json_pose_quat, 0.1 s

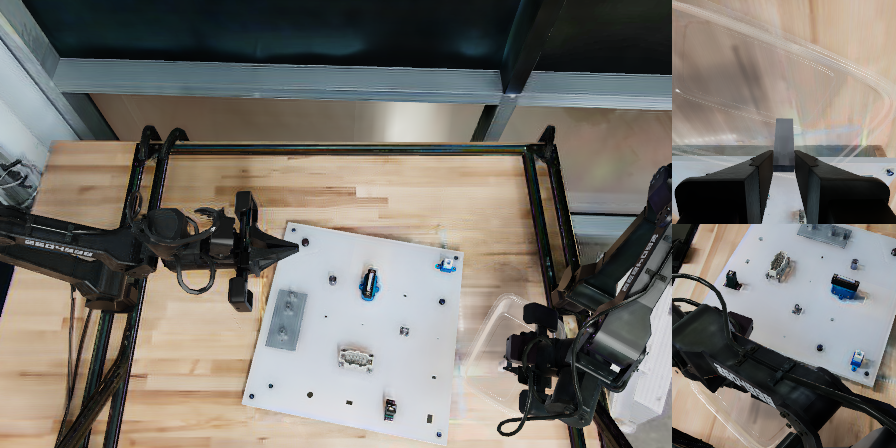R 158 138 89, 40 -9 -91, 19 98 -1, 16. Camera 471 302 1025, 0 -42 -91, -100 -1 0
{"arm": {"position": [0.158, 0.138, 0.089], "rotation": [0.208, 0.092, 0.974, -0.026], "gripper": 0.016}}

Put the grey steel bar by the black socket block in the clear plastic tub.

{"arm": {"position": [0.154, 0.135, 0.074], "rotation": [0.206, 0.092, 0.974, -0.025], "gripper": 0.000}}
